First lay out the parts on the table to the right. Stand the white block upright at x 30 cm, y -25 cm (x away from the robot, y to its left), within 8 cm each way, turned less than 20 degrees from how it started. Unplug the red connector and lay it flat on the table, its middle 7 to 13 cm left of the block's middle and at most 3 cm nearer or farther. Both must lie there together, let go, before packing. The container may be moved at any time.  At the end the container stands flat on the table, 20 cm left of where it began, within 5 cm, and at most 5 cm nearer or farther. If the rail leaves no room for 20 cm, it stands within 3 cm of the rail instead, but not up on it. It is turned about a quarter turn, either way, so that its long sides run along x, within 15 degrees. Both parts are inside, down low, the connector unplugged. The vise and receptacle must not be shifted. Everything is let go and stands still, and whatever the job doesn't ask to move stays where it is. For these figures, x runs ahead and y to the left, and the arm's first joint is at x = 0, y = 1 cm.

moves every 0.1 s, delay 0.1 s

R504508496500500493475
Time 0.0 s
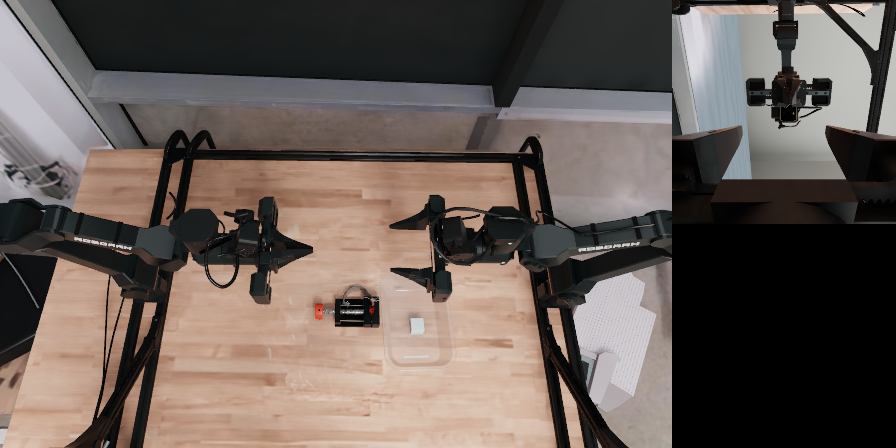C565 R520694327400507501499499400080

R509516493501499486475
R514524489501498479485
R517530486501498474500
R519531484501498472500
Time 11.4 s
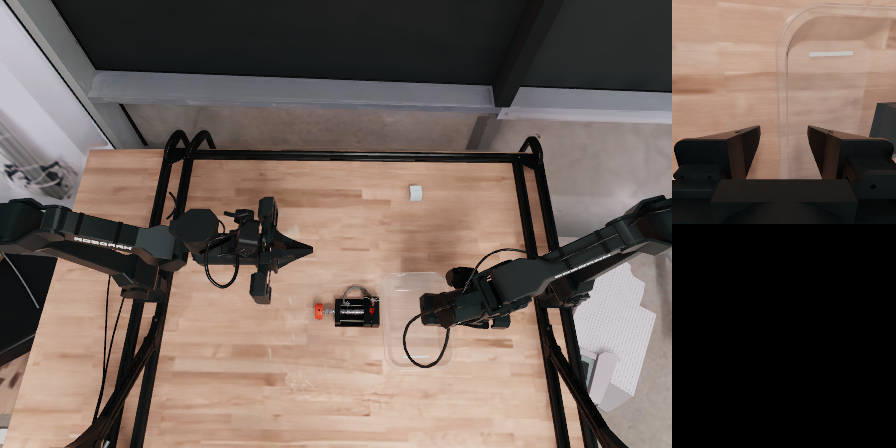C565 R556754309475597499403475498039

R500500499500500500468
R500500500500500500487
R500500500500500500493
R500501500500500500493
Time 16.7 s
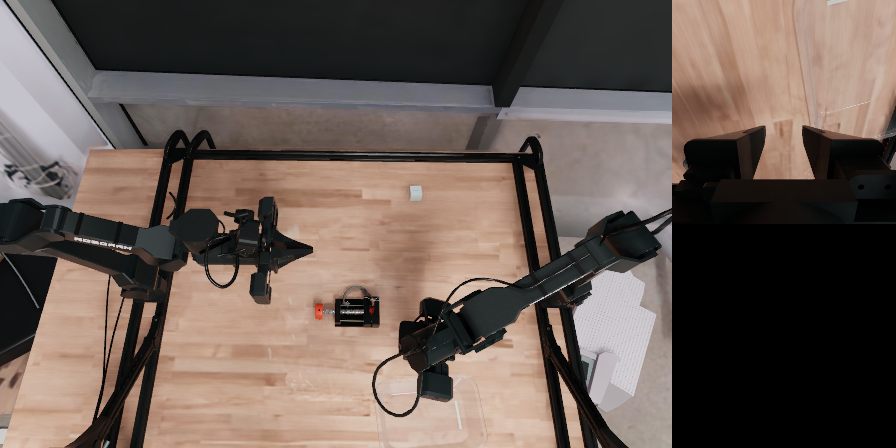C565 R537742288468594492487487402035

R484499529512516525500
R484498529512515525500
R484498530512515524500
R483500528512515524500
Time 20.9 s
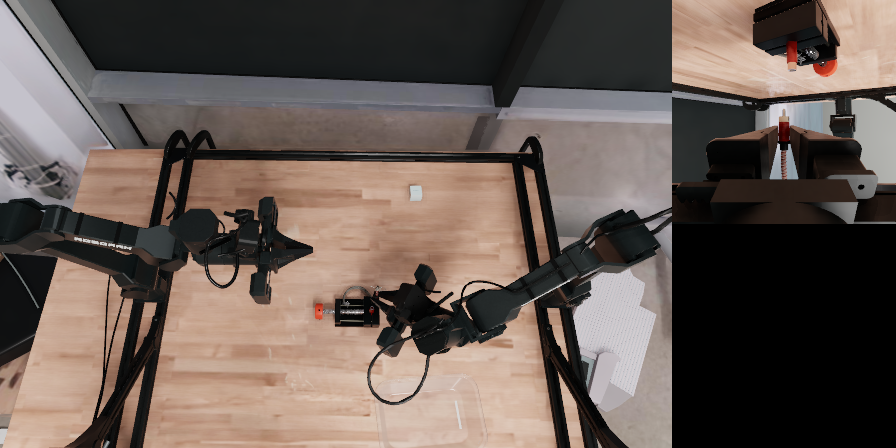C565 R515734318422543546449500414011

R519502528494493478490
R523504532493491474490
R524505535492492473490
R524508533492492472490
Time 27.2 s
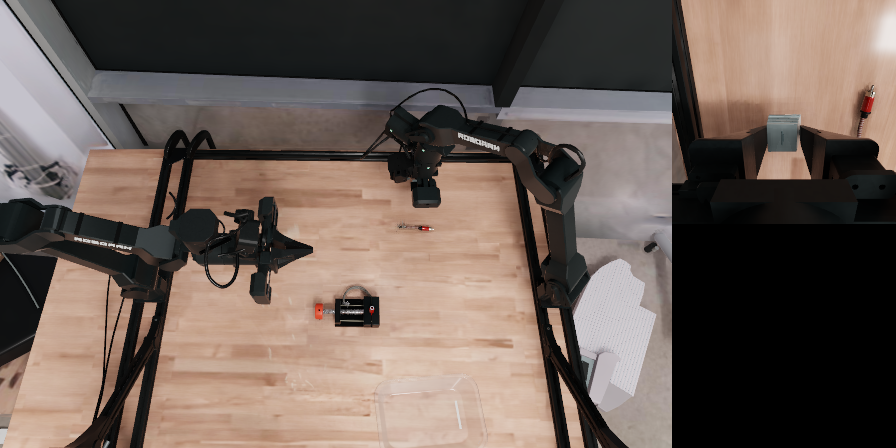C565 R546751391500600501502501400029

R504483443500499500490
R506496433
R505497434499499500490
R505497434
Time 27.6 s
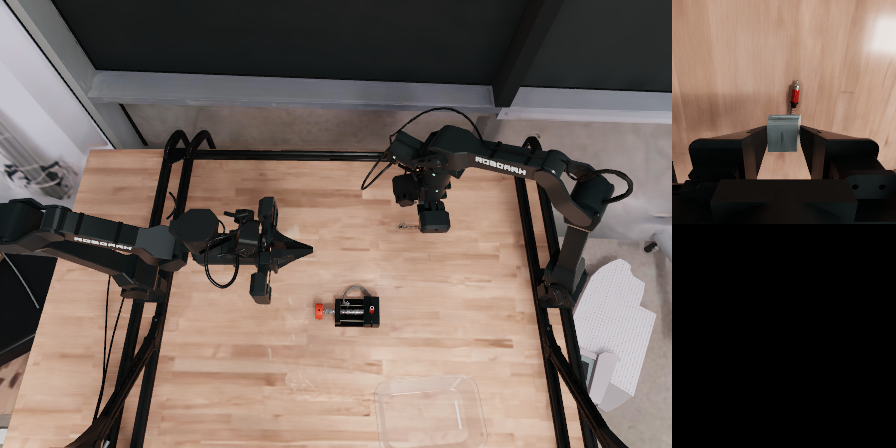C565 R547743369500600501504501400029

R506497435499499500490
R506498434
R505497434500499500490
R505497433
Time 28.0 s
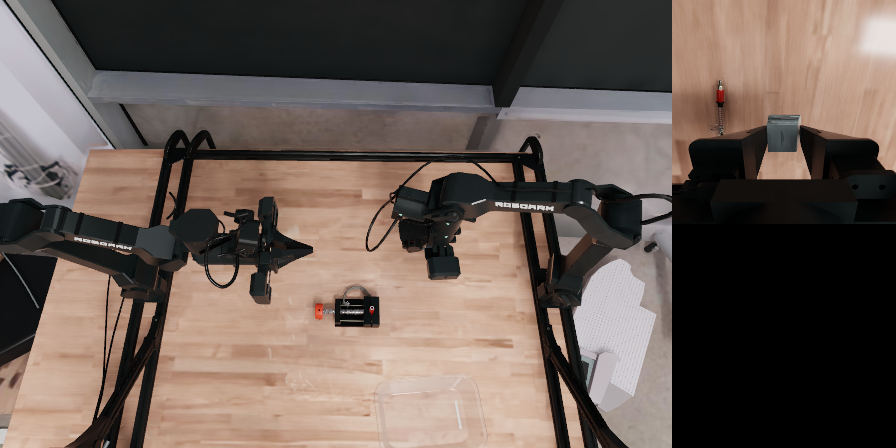C565 R549741342500600500505500400029

R505498434499499500490
R505498434
R506497434499499500490
R506496434
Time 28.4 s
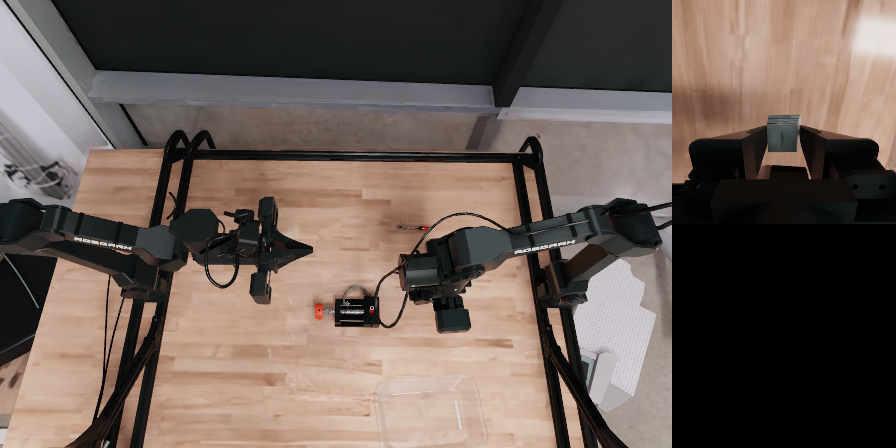C565 R551740316499600500507500400029

R505496434500499500490
R505497433
R505498433499499499490
R505498434
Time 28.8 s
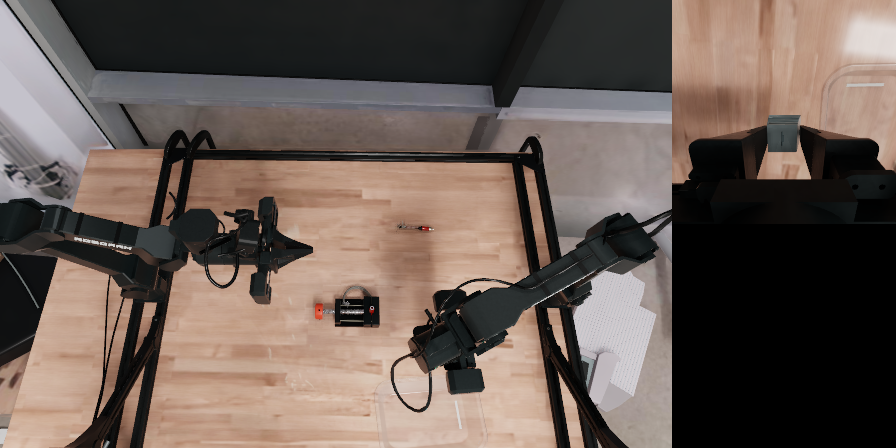C565 R553739288499600500508500400029

R505498434499499500490
R504507443
R503517453
R502530474
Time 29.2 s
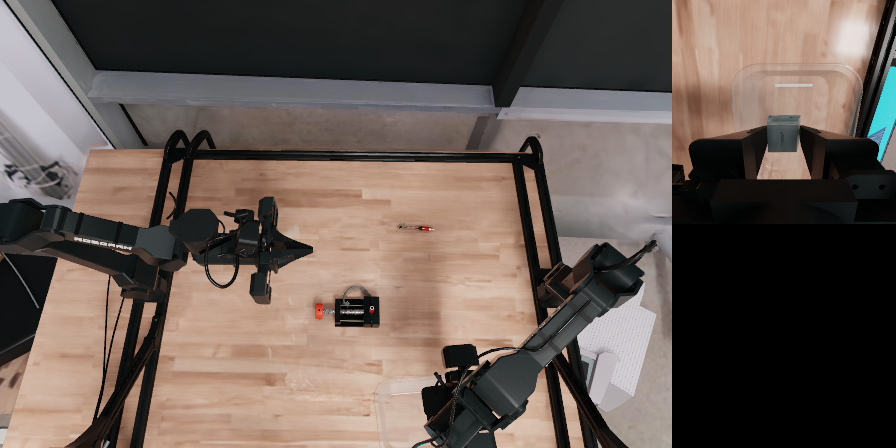C565 R555741264499600499509499400029

R501538489
R500541500
R500537500
R499525500
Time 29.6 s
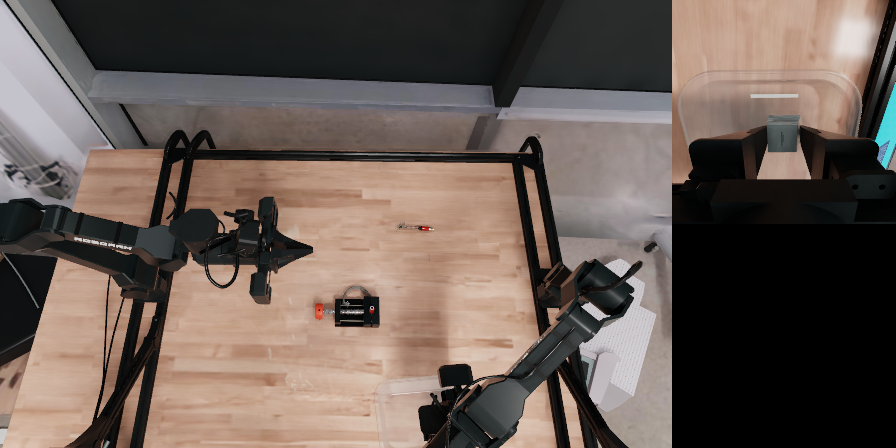C565 R555755259499600499509499400029

R500517500
R500507500
R500502500
R499500500500499500516
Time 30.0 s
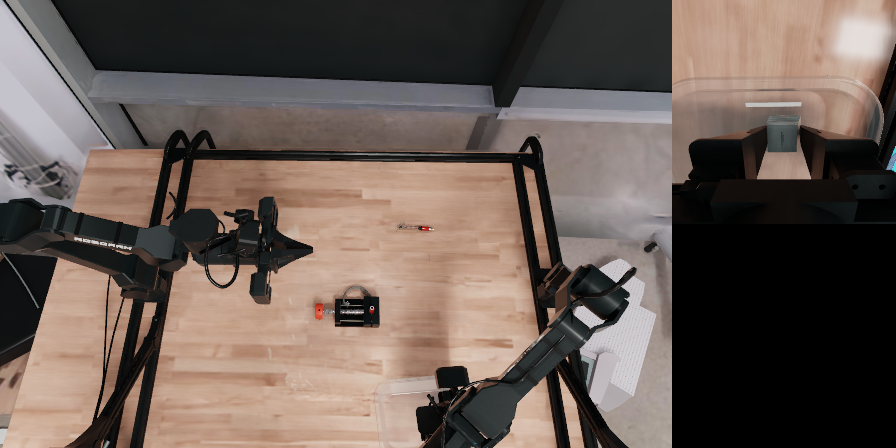C565 R555761259499600499509499400029

R499500500500499500516
R500501500501500500512
R500500499
hold
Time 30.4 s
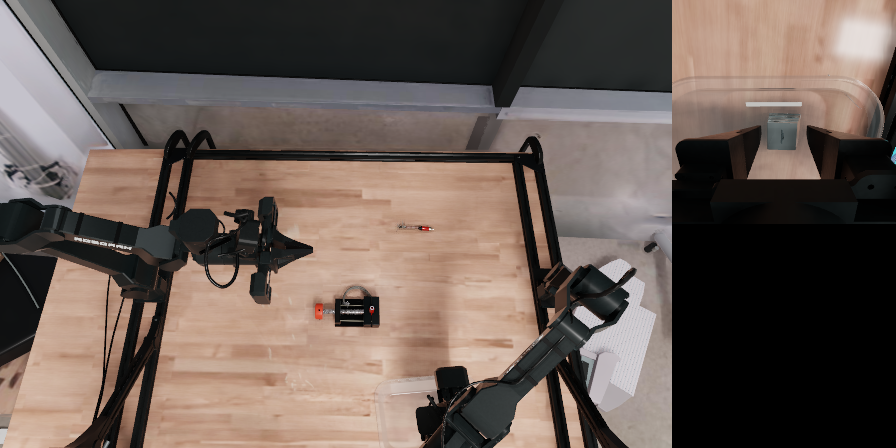C565 R555761259499600500510500400043

hold
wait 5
R500488500
R500475501
R499457506
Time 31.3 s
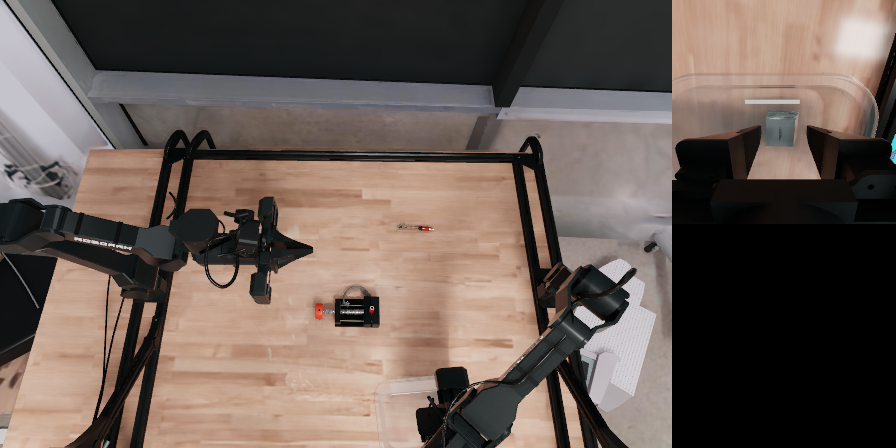C565 R555758259499600500510500400044

R499447513
R497463537500502500500
R497484558500504500500
R496500569500504500500
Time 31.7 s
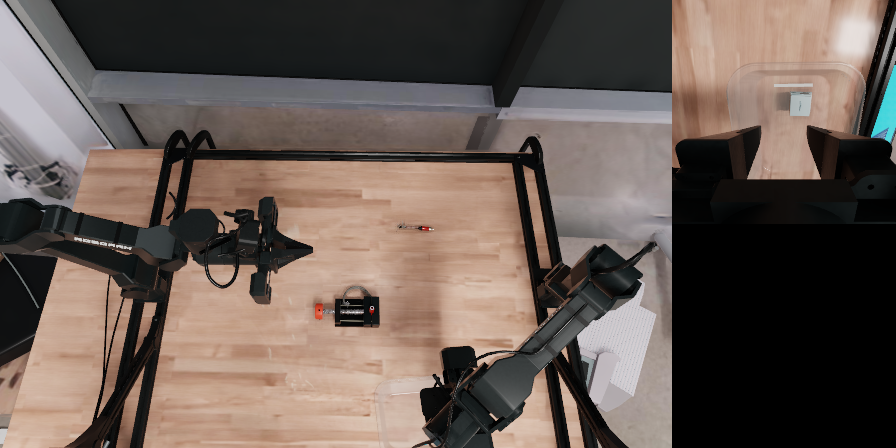C565 R554742269500600500508500400044

R497503569500503500500
R497504569500503500500
R496504569501504500500
R496504569501504500500
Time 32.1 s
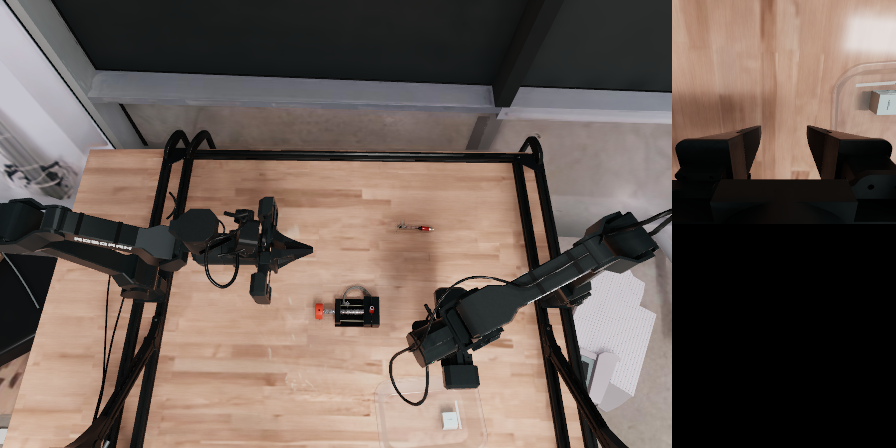C565 R553743297500600500502500400044

R496504568500504501500
R497504569500503501500
R496504569501503500500
R496504569501503500500
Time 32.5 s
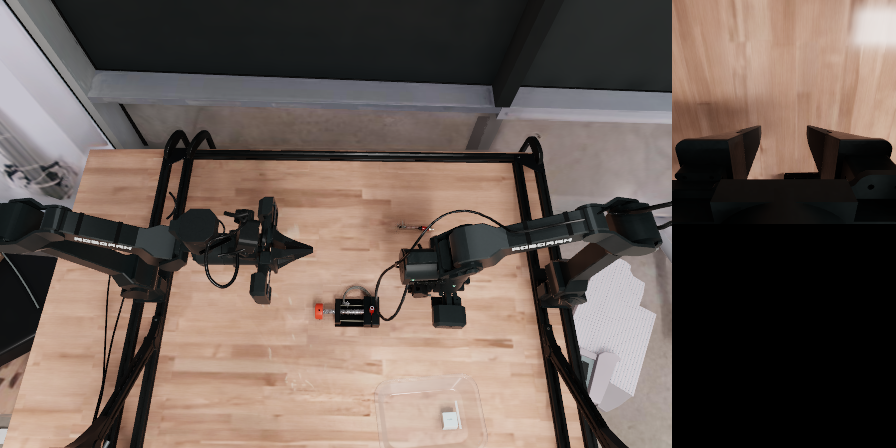C565 R551744325500600500497500400044

R496504569500504500500
R496504569500503500500
R496504568500503500500
R497514557501503500500
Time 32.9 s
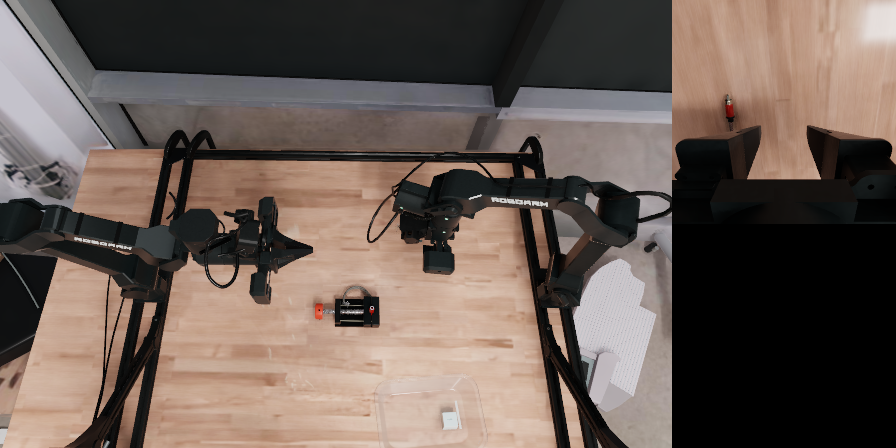C565 R550746353500600500491500400044

R497525547501503500500
R498529525
R499526510
R500516500
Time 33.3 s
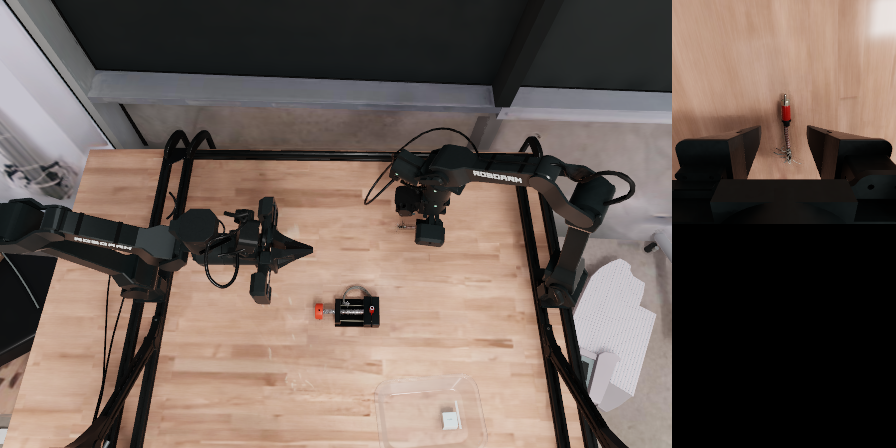C565 R549755369500600501488501401044

R501506500
hold
hold
hold
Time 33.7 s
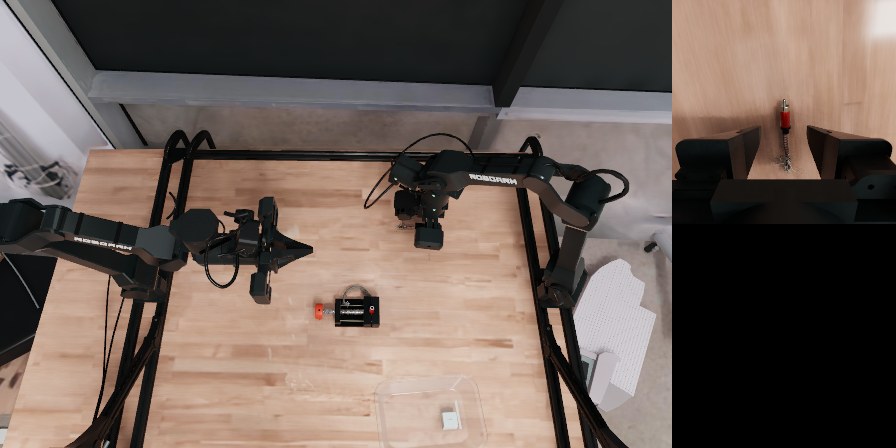C565 R549758369500600501488501401044

hold
R500506499
R500513499499499501500
R500514500
R500512500
R500506500500500500460
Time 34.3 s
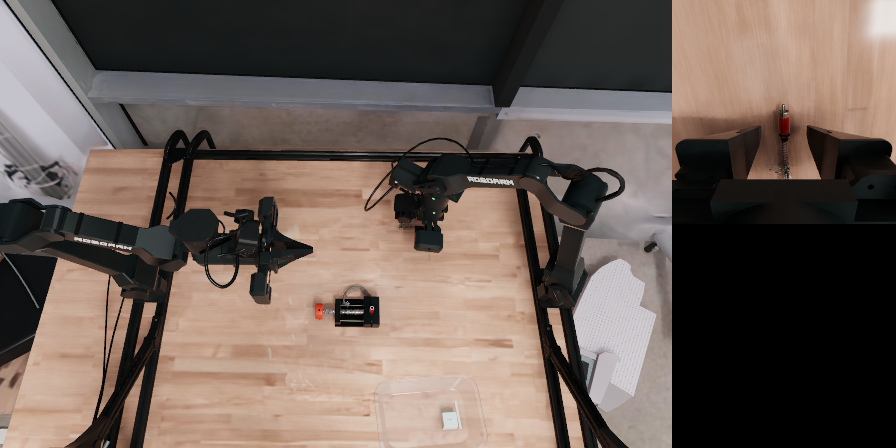C565 R549762369499600500489500401044

R500503500500500499460
R500500500500500499470
R500500500501500500489
R500500500501500500491
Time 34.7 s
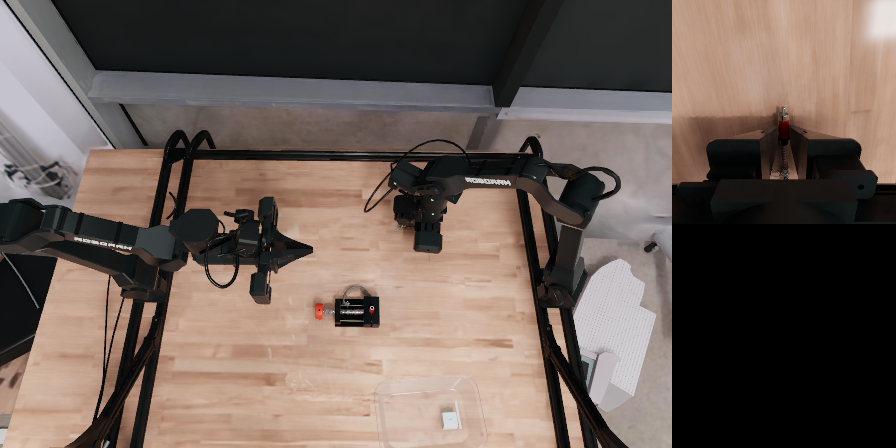C565 R549763369500600500489500401011

R500500501500500500491
R500500500500500500491
hold
hold
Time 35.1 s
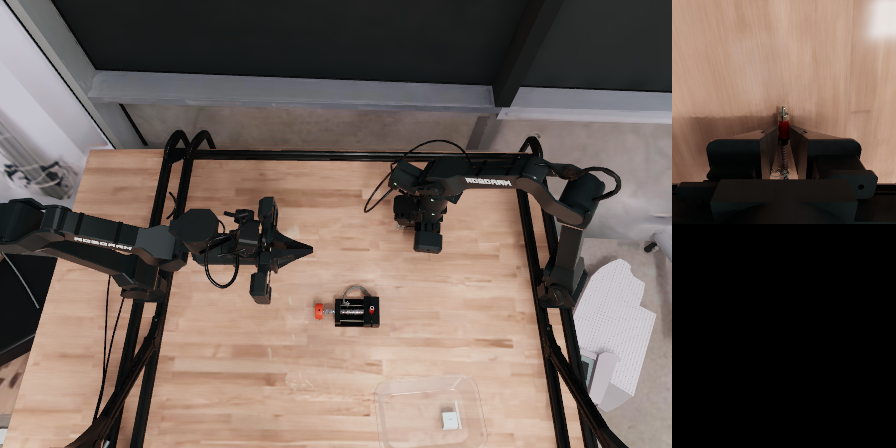C565 R549763369500600500490500401011

hold
hold
R500488500
R500477500
R498462492
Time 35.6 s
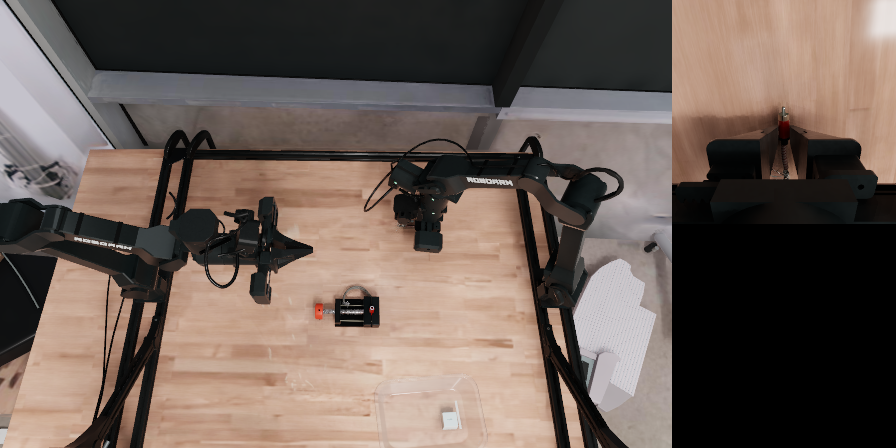C565 R549761369500600500490500401011

R498454482
R497466461500498500491
R496483443499497500491
R496493434499496500491
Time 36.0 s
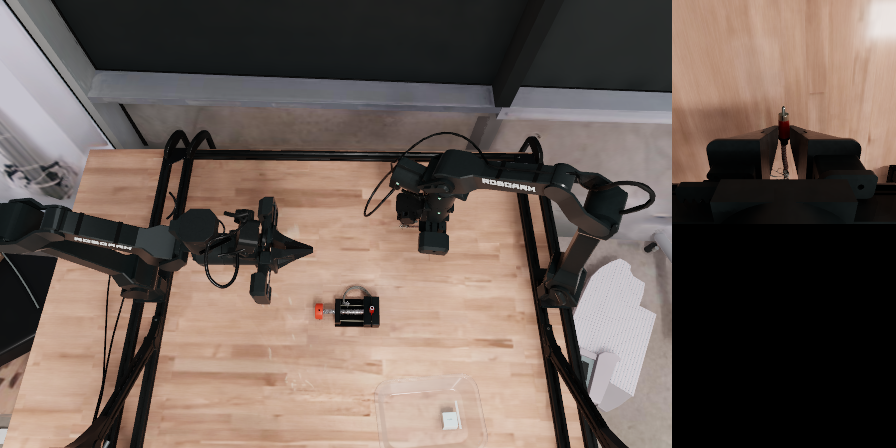C565 R548746358500600501492501400011

R496494435500497500491
R496495435500496500491
R496495435499496500491
R497495434499497500491
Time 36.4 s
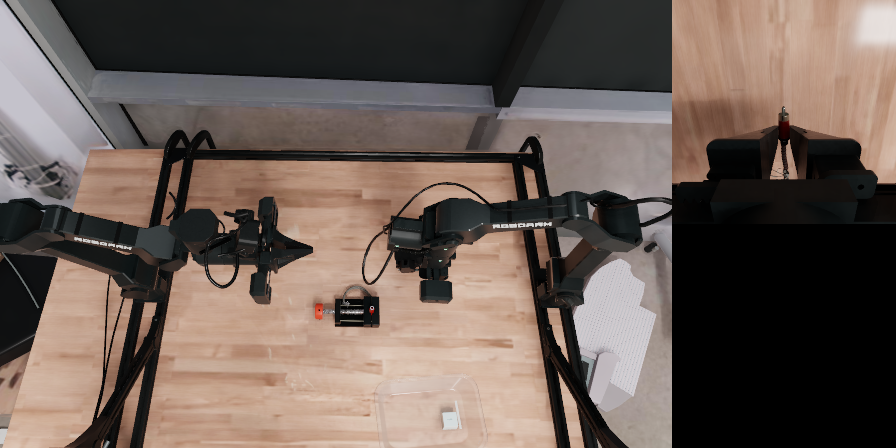C565 R546744331500600500497500400011

R496494435500497500491
R495494434500497500491
R495494434499497500491
R496495435499497500491
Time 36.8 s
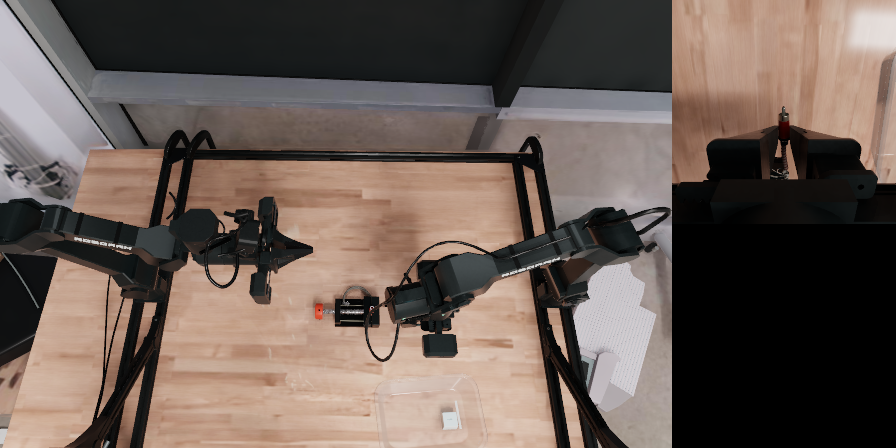C565 R544742305500600500502500400011

R496495435500497500491
R496495435500496500491
R495494434500496500491
R496506446
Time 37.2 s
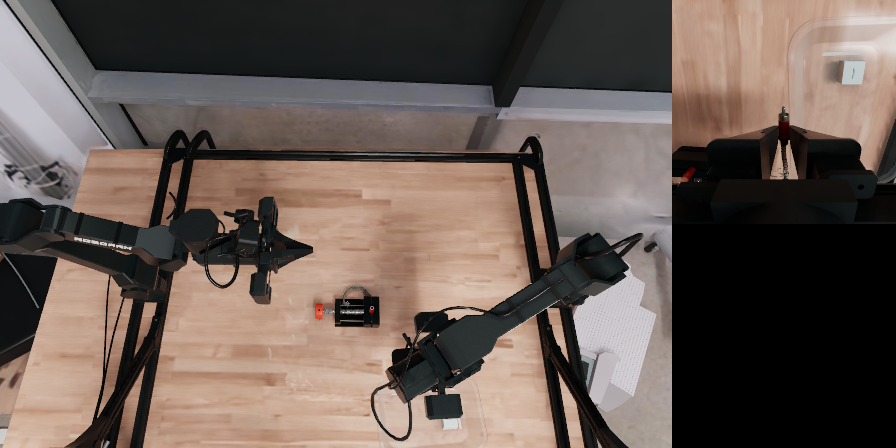C565 R543740278500600500507500400011

R497516456499498500491
R498531476
R499538490
R500539499
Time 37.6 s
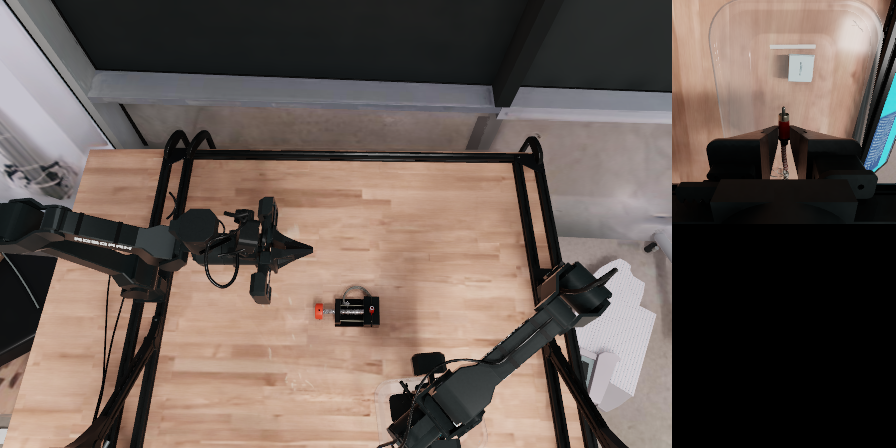C565 R542749263500600499510499400011

R500536500
R500525499
R500516500
R500507500
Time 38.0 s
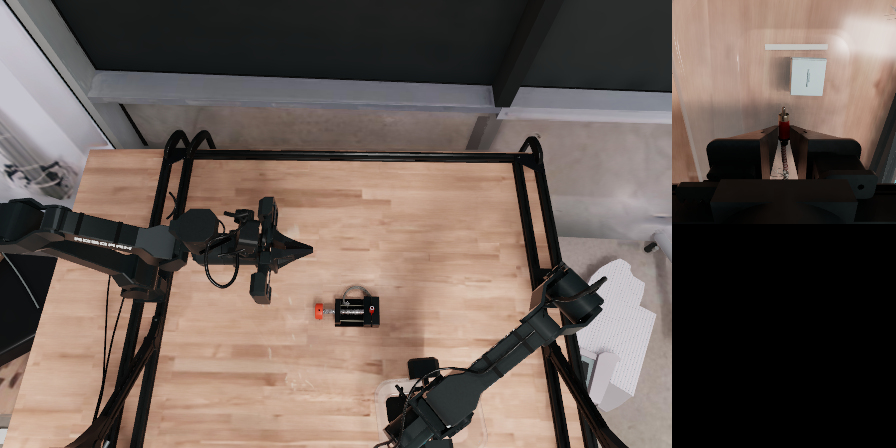C565 R542761263500600499510499400011

R500503500
R500500500500500500519
R500500500500500500519
R500500500500500500515
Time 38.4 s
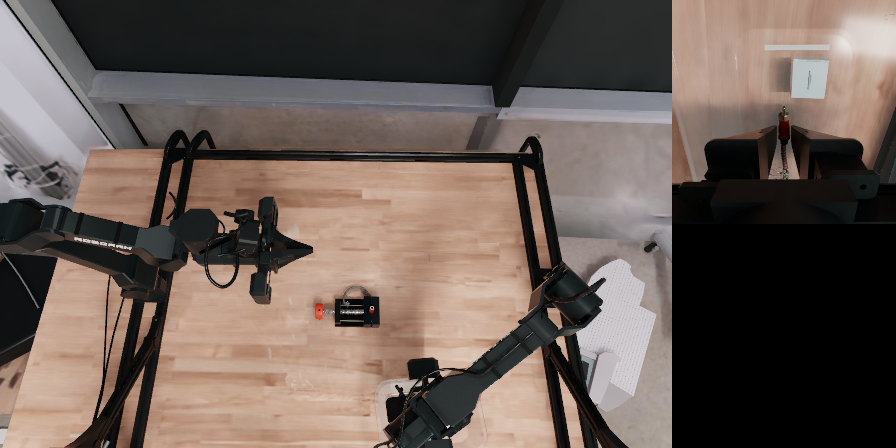C565 R542762263500600499510499400019

hold
hold
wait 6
R500490500
R500480500
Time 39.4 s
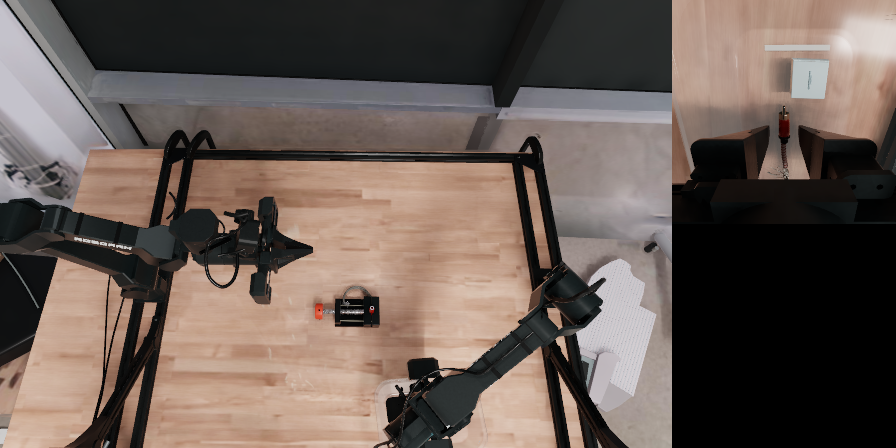C565 R542762263500600499510499400027

R500463500
R499453503
R498450517
R496452532
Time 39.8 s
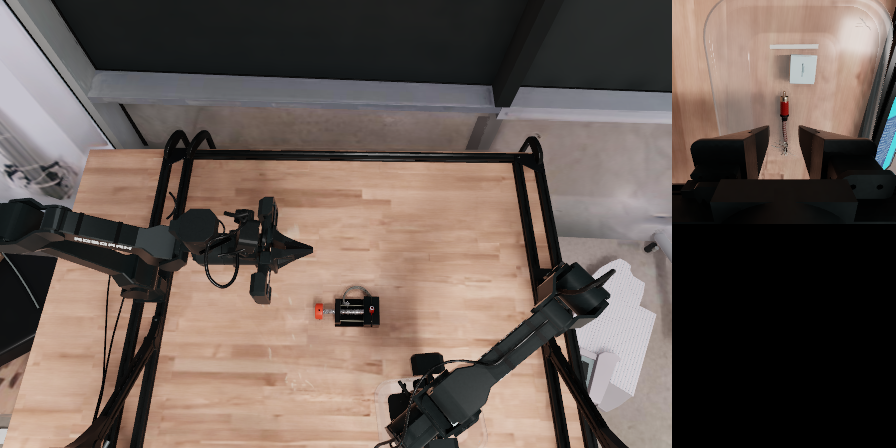C565 R542747265500600499509499400027

R496463539
R496473540
R497484531
R498488521
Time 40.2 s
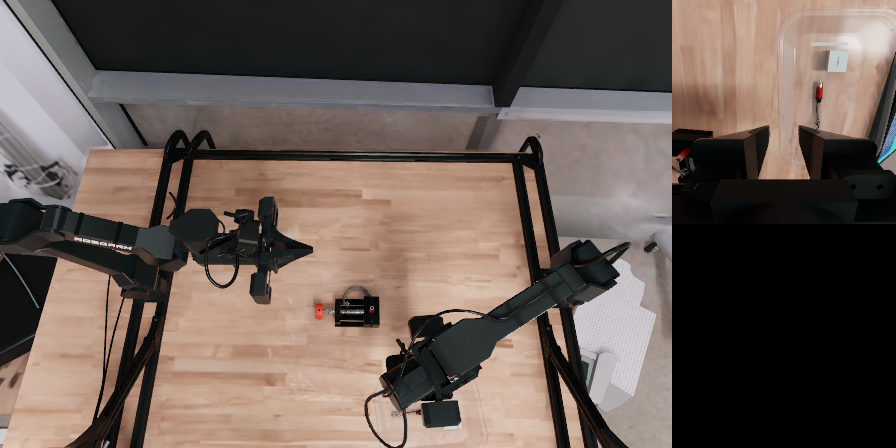C565 R539733279500600499509499400027

R500494509
R500498503
hold
hold
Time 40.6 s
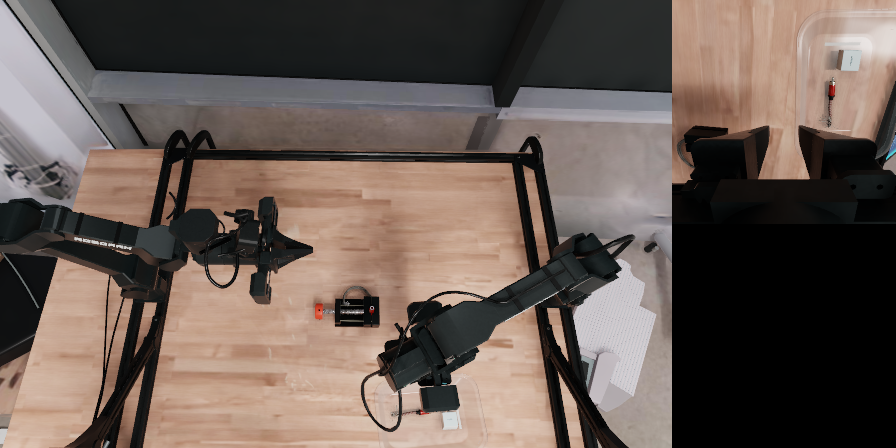C565 R539731283500600499509499400027

hold
hold
hold
hold
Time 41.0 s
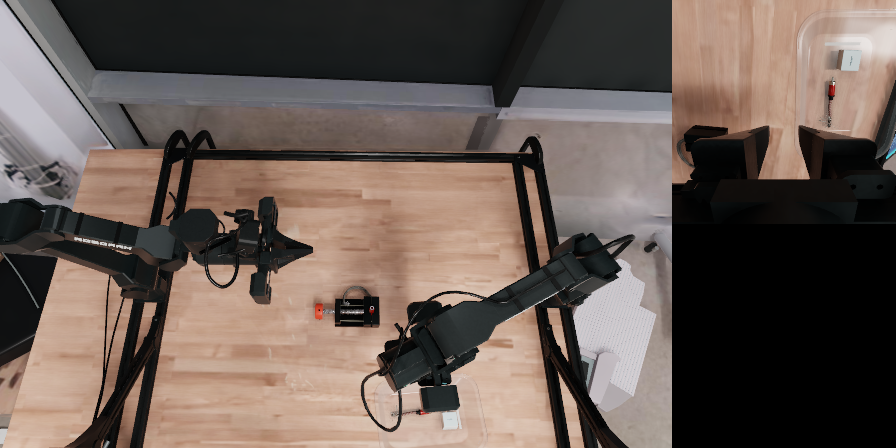C565 R539731283500600499509499400027

hold
hold
hold
hold
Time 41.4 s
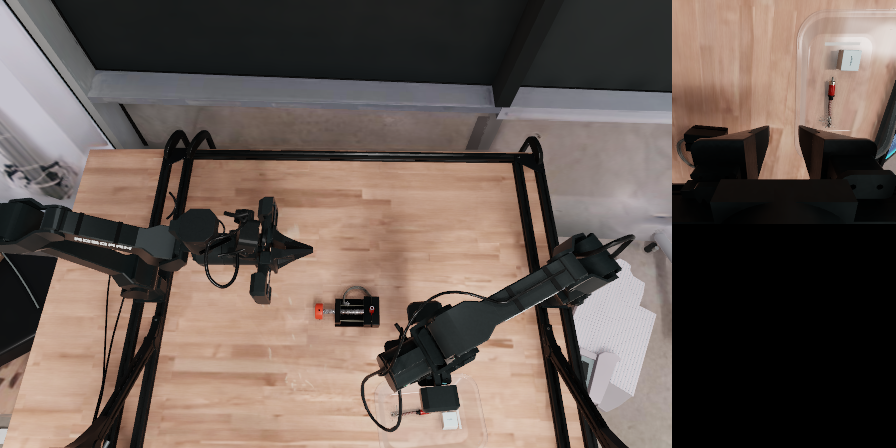C565 R539731283500600499509499400027

hold
hold
hold
hold
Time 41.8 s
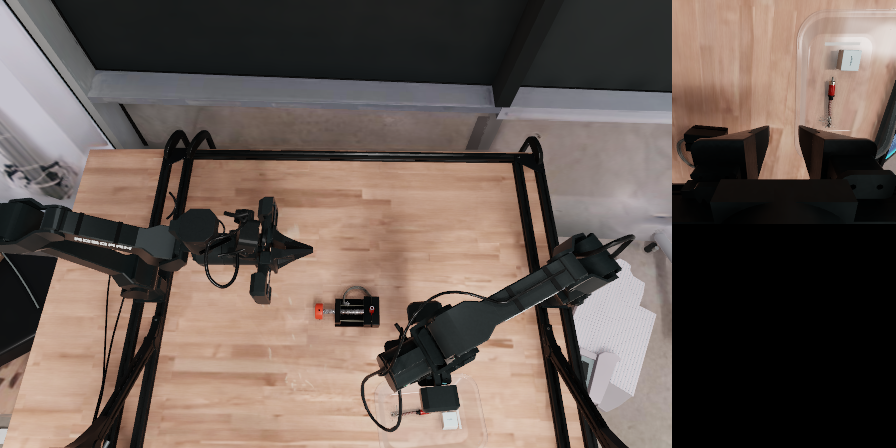C565 R539731283500600499509499400027

done
